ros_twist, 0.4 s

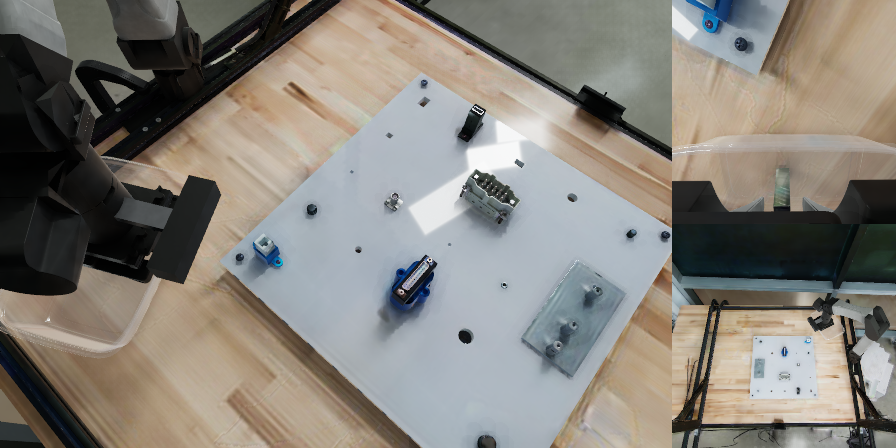R 152 -222 56, -1 1 -100, 46 -89 -1, 38. Camera 487 -211 534, -30 33 -89, 74 67 0

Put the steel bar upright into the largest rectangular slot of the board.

twist: {linear: {x: -0.003, y: 0.001, z: -0.006}, angular: {x: -0.01, y: 0.02, z: 0.00}}
gripper: {position: 0.038}
